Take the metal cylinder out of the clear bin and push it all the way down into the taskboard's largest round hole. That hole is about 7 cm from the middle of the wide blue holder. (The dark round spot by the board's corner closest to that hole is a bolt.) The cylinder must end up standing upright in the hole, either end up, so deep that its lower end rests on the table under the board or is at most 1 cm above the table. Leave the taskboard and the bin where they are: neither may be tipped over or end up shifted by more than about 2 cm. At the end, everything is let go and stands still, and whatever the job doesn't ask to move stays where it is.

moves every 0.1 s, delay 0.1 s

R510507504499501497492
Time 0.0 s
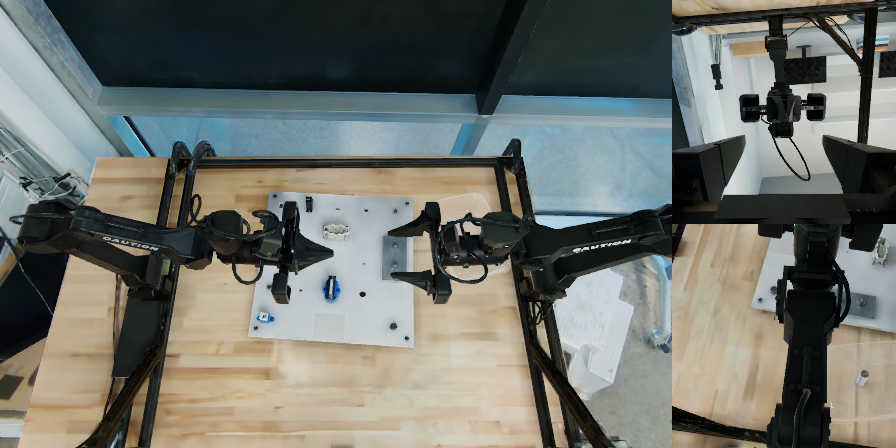C565 R521691321400507499500493400080

R519514508499503495492
R535528516497507487488
R548537521495511481493
R552540523494513476489
R550540522494514474492
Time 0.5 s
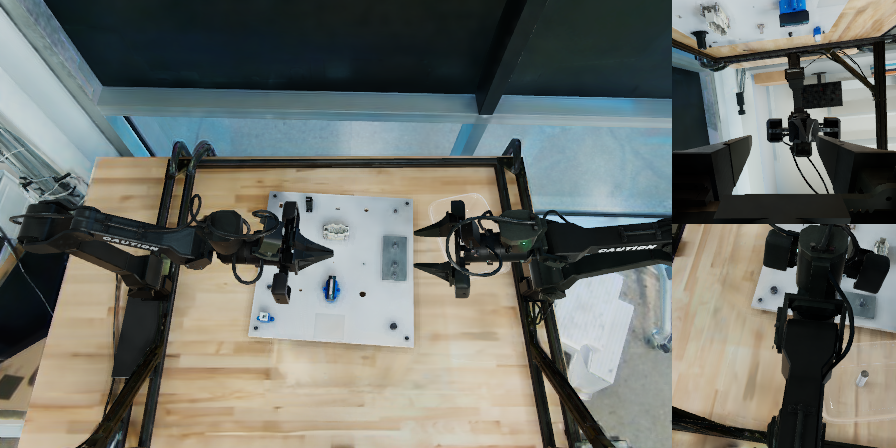C565 R534700327403523508490490401066

R548535521494514475488
R547535520494514475492
R547536521494515476488
R547539521494515475492
R546544523495514476490
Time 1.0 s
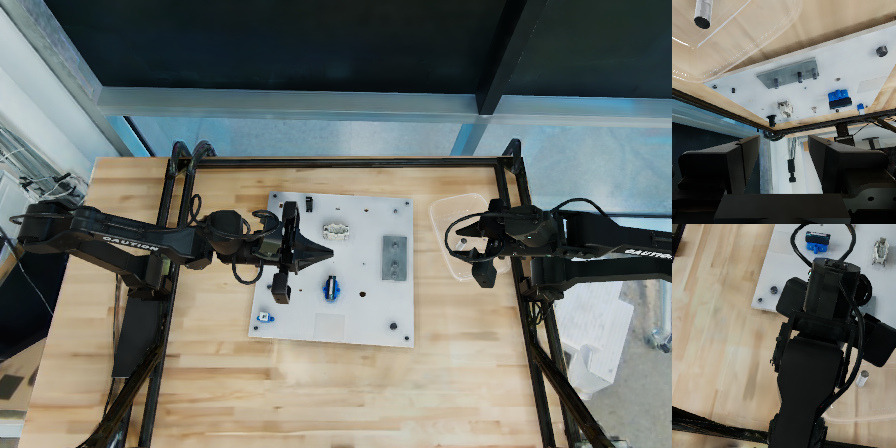C565 R562720339430566526458492409047

R546549524495513477494
R534550519496508483500
R522546516497505489500
R509534510499502496500
R502524506
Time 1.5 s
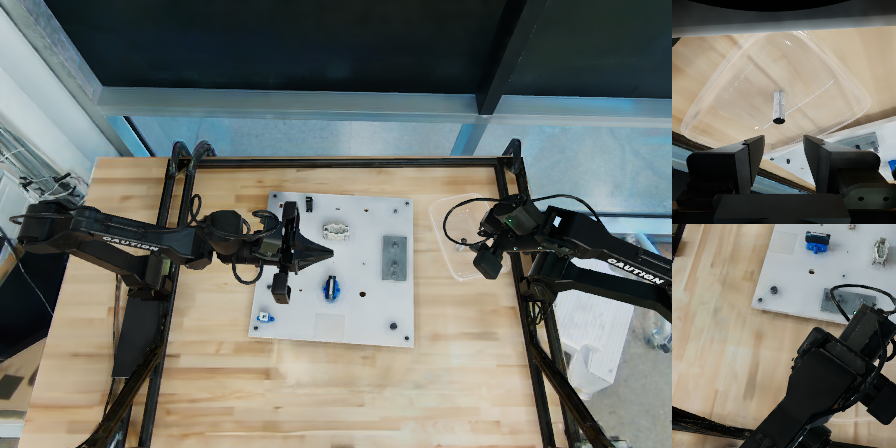C565 R579742348457585530443500418040

R498511502
R499503501
hold
hold
hold
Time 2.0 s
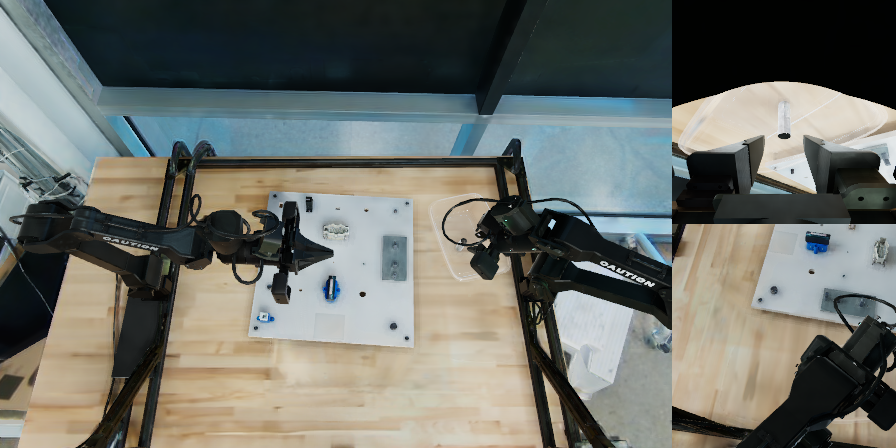C565 R579746349456585531442500419040

hold
R496505502
R493511504
R490514506
R490515507501499500500
R492512506
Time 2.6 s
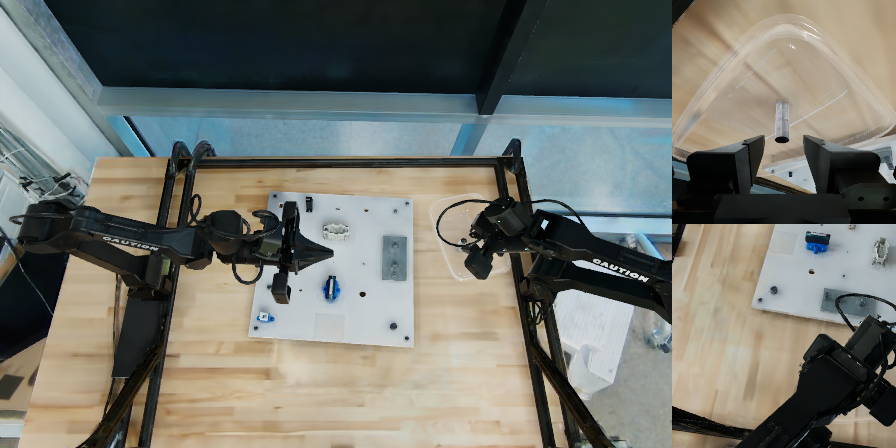C565 R576749350455584531443500418040

R494510504
R497505502500500500460
R500502501500501500460
R500500500500500500473
R500500500500500500485
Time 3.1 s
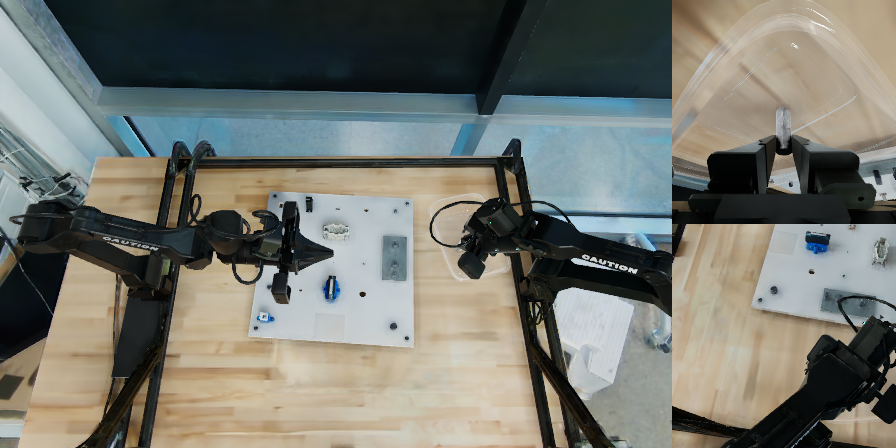C565 R574753352456585530443500418016

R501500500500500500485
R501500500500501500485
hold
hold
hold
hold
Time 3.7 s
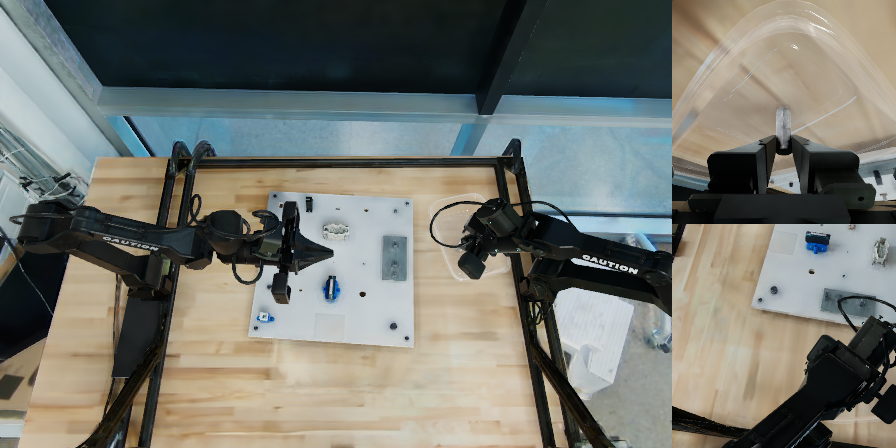C565 R574753352457585531443501418016

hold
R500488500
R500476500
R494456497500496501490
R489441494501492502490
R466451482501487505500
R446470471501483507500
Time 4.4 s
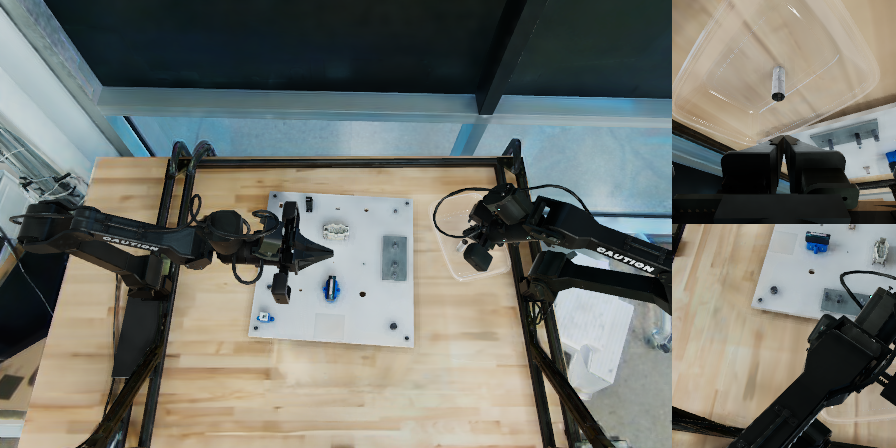C565 R570735350452583528450500414000

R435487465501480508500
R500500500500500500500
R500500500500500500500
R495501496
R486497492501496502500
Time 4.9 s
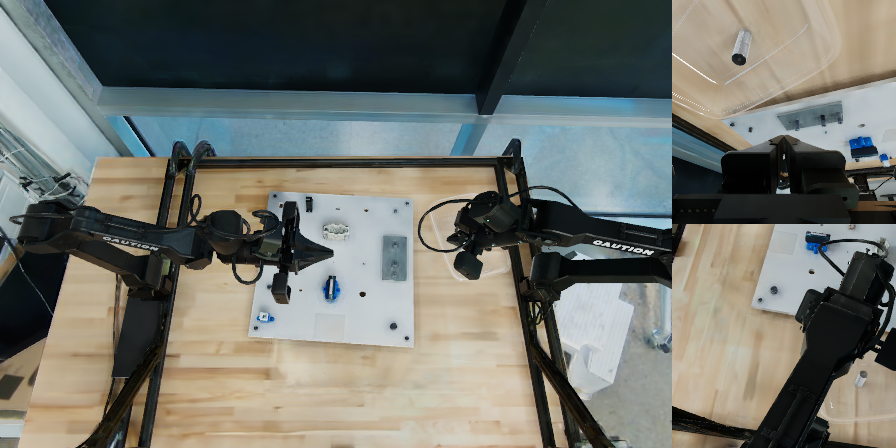C565 R557731343445581522462499407000

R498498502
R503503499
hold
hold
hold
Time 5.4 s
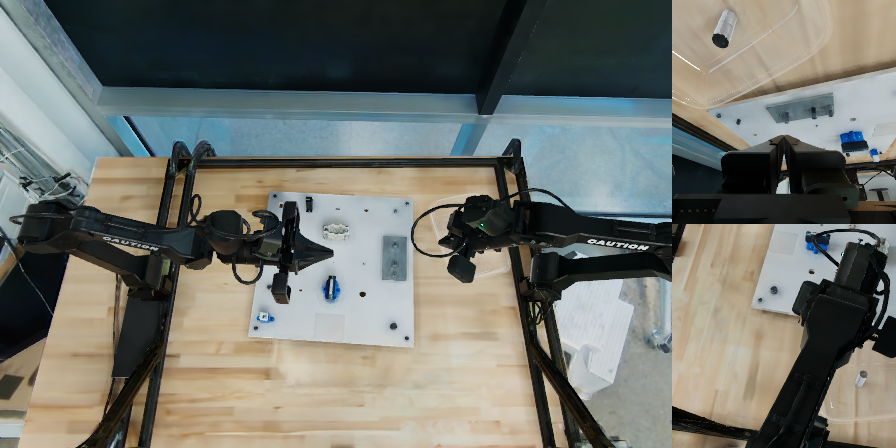C565 R555730342444580521464499407000

hold
R508506503499502500514
R516511505499504499514
R531523510499510496525
R541530512498515494516
R542530513498515494521
R536525511499512496513
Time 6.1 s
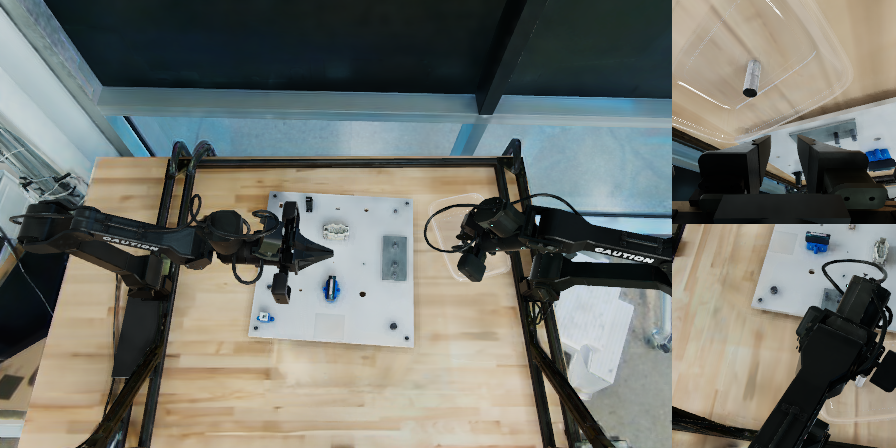C565 R568740346452583527450499413029

R525518508500506498507
R517513504
R508506502
R503502500
hold
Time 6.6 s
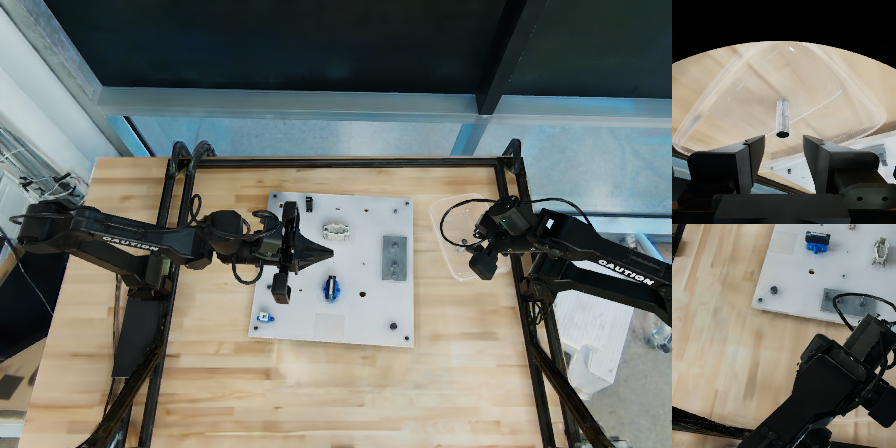C565 R578746349456585530444500417039

hold
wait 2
R497505502500501499500
R495510504
R493514506
R493515507
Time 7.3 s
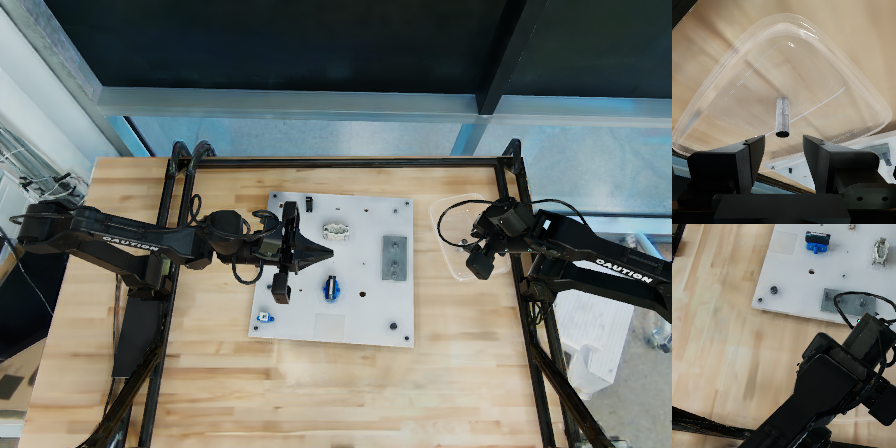C565 R577747350455584531443500418039

R494512505
R496509503
R498505501500500500461
R500503500500500500461
R500501500500500500474
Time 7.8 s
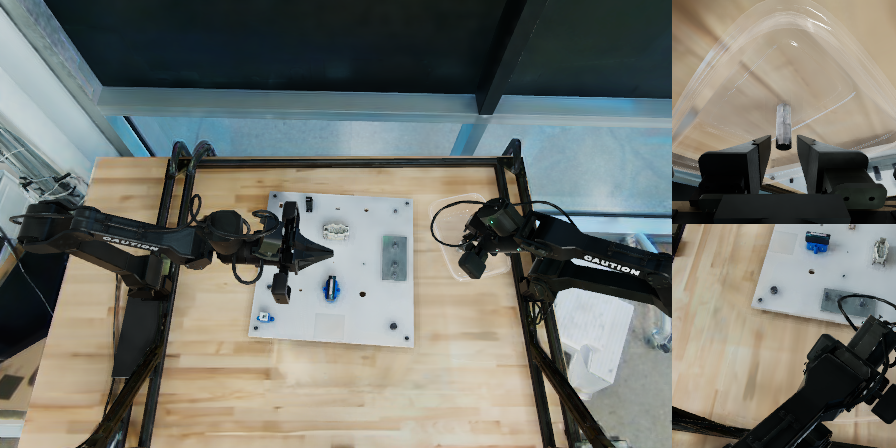C565 R574753352456584531443500418021

R500501500500500499485
R501501500500500499485
R500500500500500500485
hold
hold
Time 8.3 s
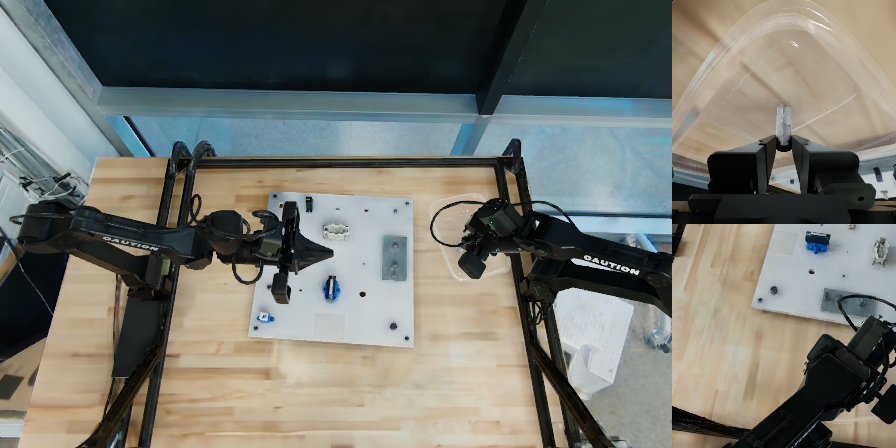C565 R574753352456584531443501418016

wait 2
R500488500
R501477499
R495455497501497501490
R489440495501493503490
R465450483502487506490
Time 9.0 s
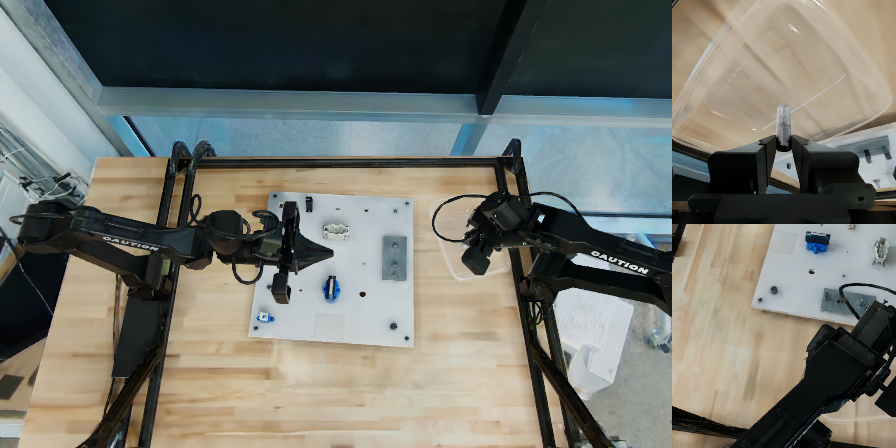C565 R573741351456584530445500417016

R446469473502483507490
R434486466502480508490
R432493468502480508490
R431497466503478508490
R431495466503478509490
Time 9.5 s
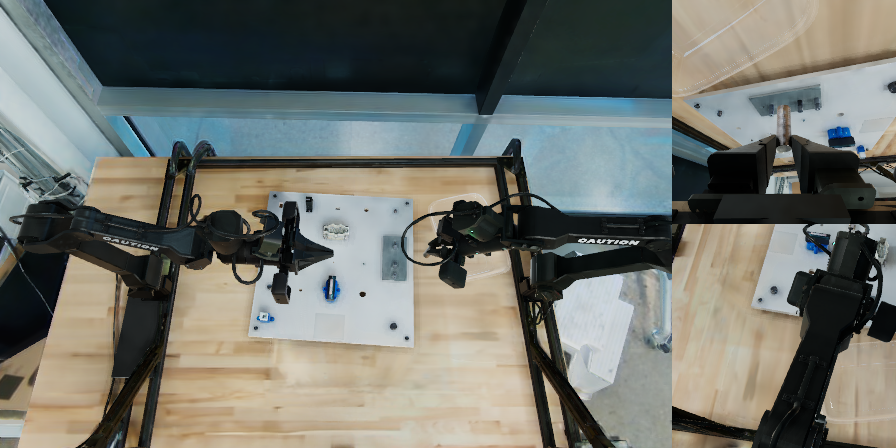C565 R545730337439578516474499404016

R434500467502481508490
R436503468502484507490
R449512474502490504490
R461520480500495502490
R478522490
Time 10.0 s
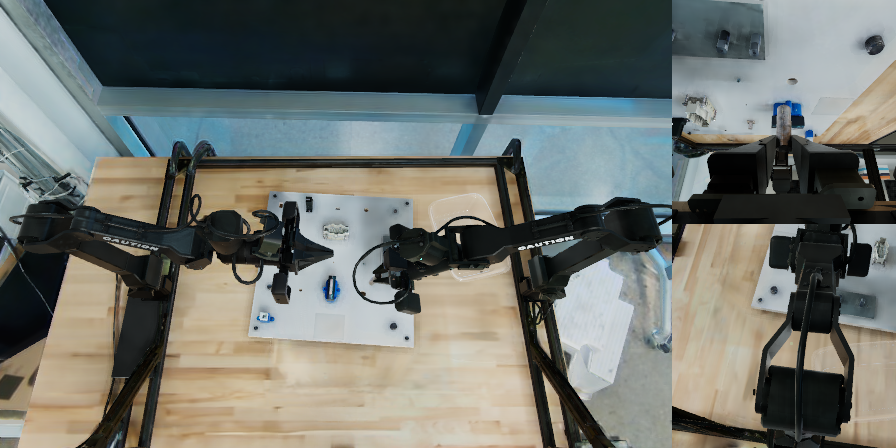C565 R517733323429571500500500400016

R490519496
R497509499
R499503500
hold
hold
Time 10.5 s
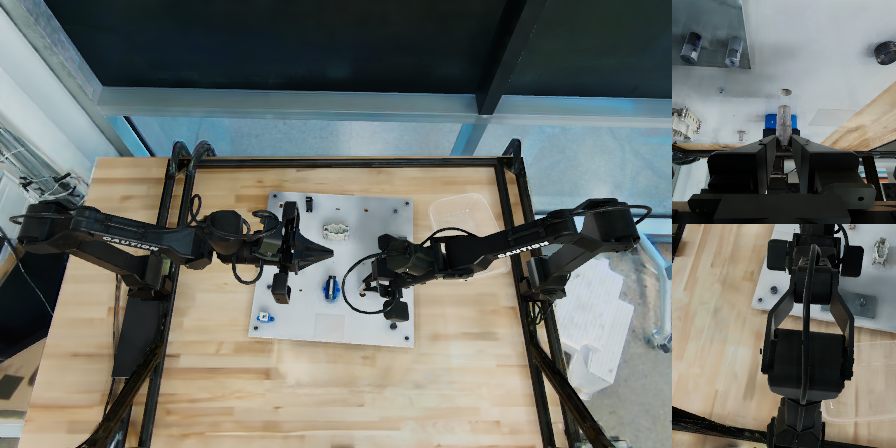C565 R512741321429571499502500400016

R499498501
R499502500
R500506499499500501490
R500509499
R500510499
R500508499
R501507500
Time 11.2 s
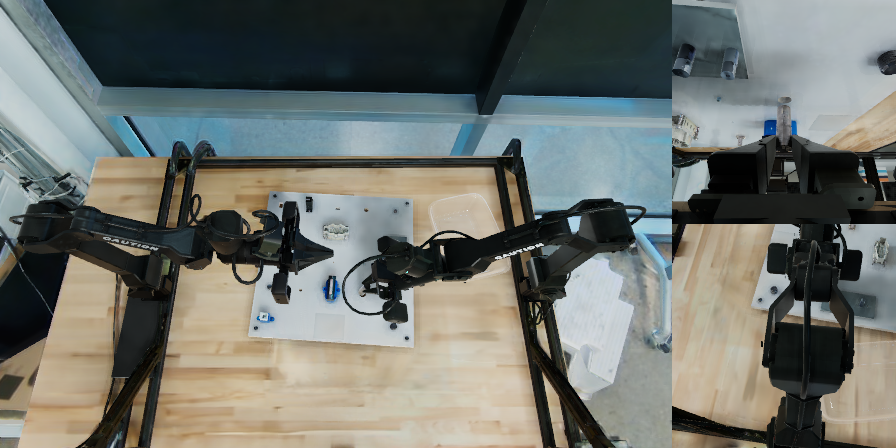C565 R512744320429570498502499400016

R502506500
R503505499
R503503499
R503503500500500498490
R501501500500499495490
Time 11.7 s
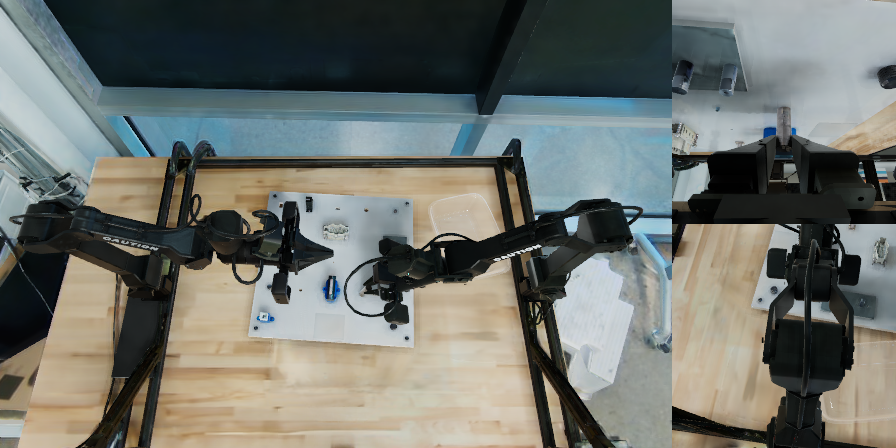C565 R513746320429570498502499400016

R499501500500499491490
R497502500501500489490
R497502500501500488490
R497503500500500490490
R496504500500500492490
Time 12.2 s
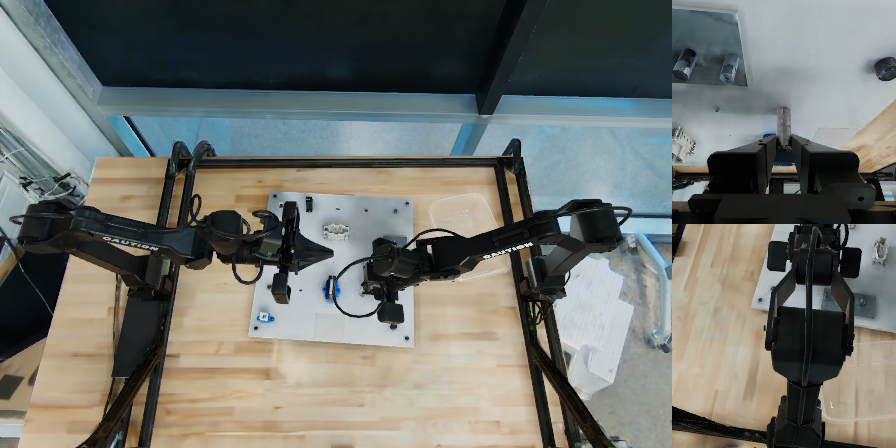C565 R512747320440580498502499400016

R497504500500500495490
hold
hold
hold
hold
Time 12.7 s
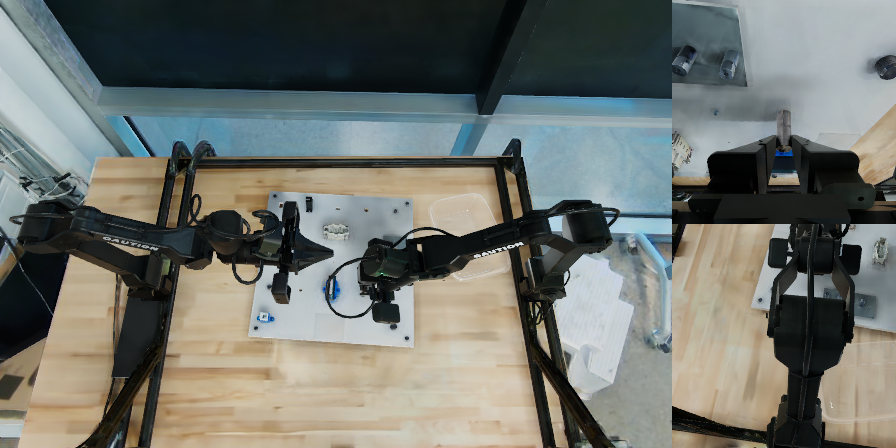C565 R511748320446584498502499400016

R499502499
R499505500
R499507501
R500507500
R500506500
R499505500
R499506501
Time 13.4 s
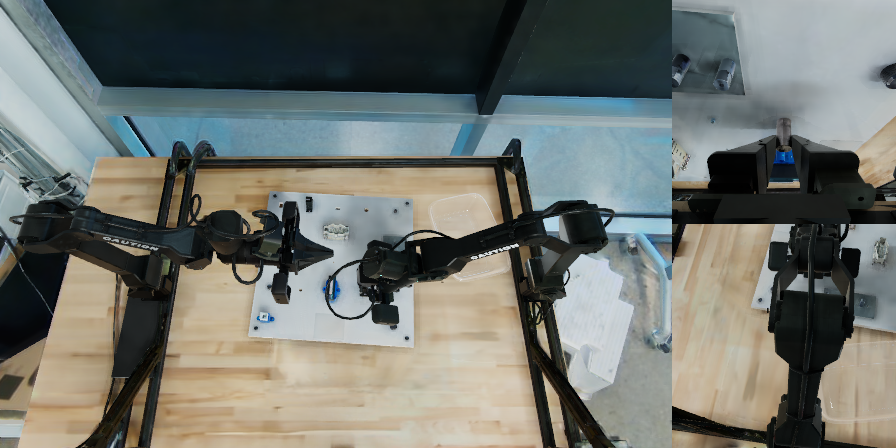C565 R511751320446584498502499400016

R500504501
R500502500
R500502500
hold
hold
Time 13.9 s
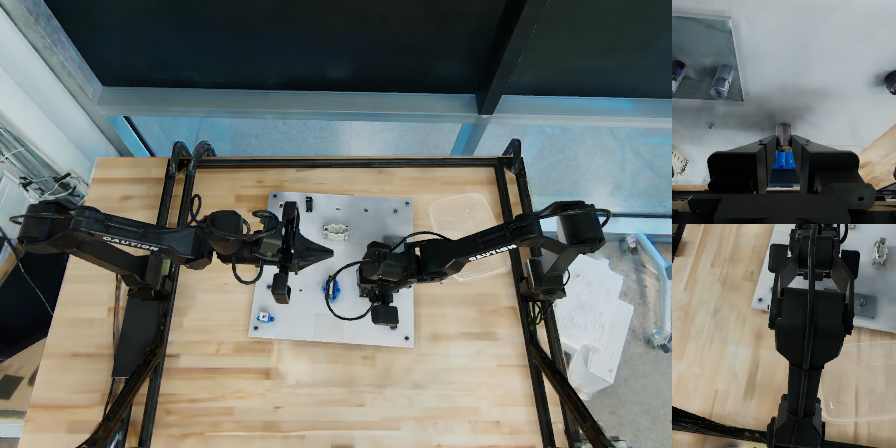C565 R511753320446584498502499400016

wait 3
R500501501500500499525
R500500500500500499525
R500499500500500500520
hold
hold
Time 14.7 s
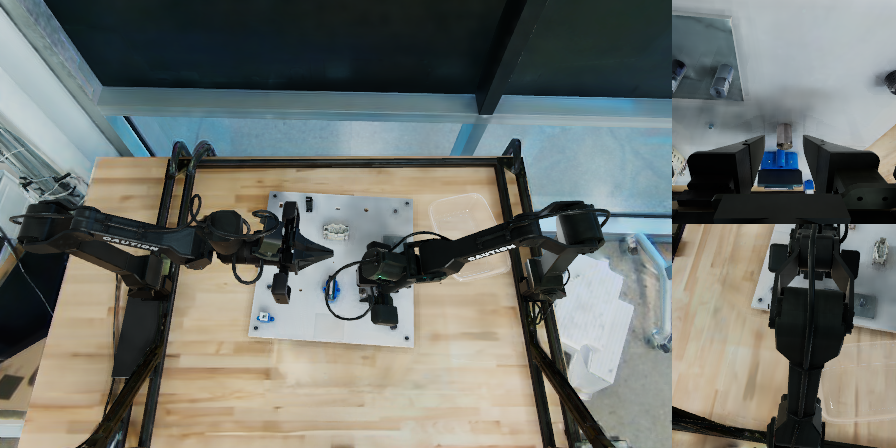C565 R511753320446584498502499400039

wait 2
R503494500
R507488501
R513477501
R517468501
R516461501
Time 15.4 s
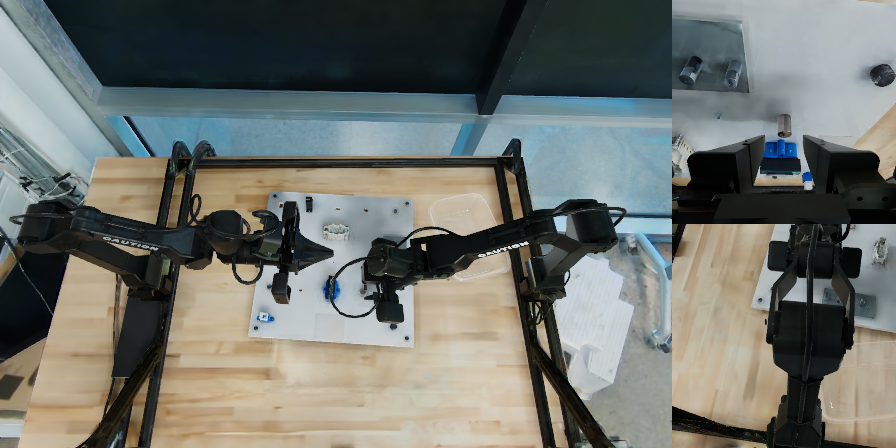C565 R514746320446584498502499400039

R513459500
R508468500
R506478500
R502490501
R501497501
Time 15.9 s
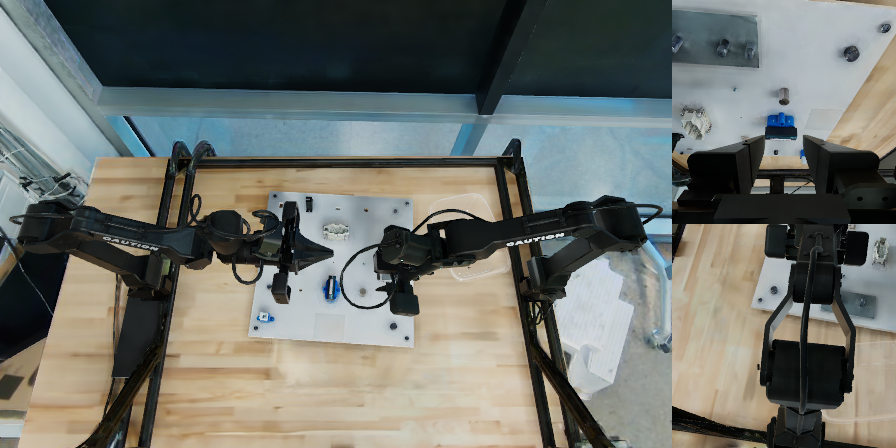C565 R519731321446584498502499400039

hold
hold
hold
hold
hold
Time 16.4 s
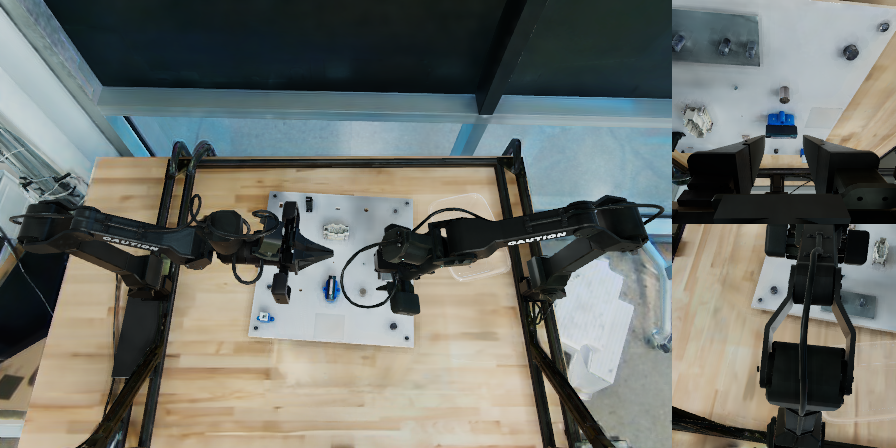C565 R519730321446584498502499400039

hold
hold
hold
hold
hold
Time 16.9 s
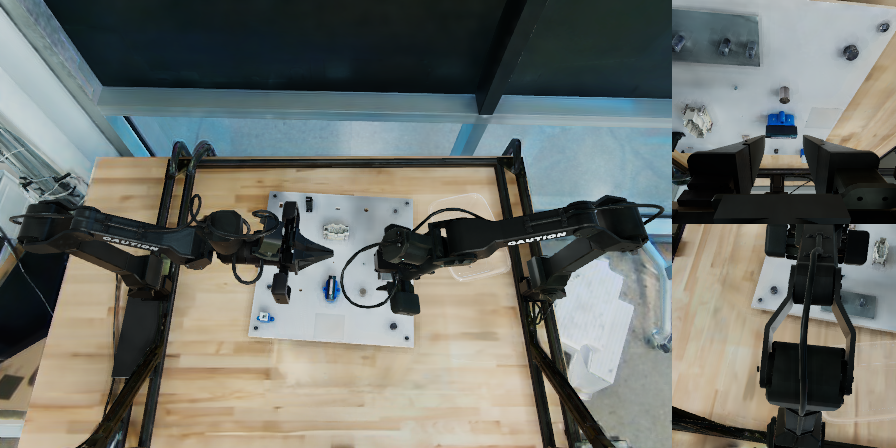C565 R519730321446584498502499400039

hold
hold
hold
hold
hold
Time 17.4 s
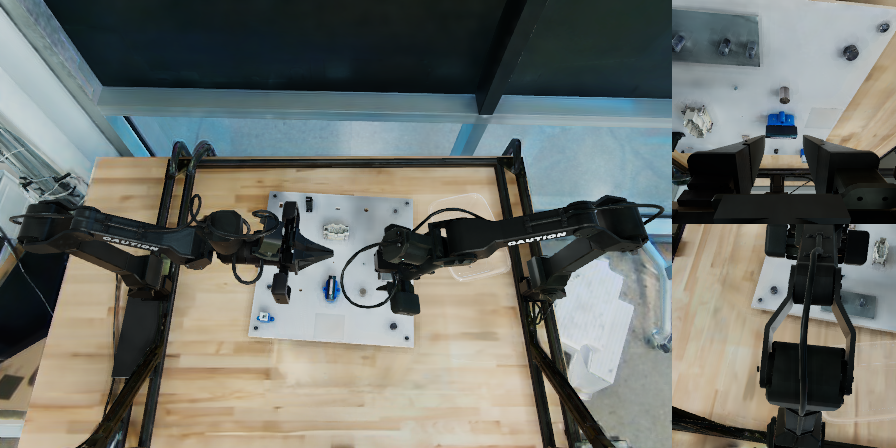C565 R519730321446584498502499400039

done
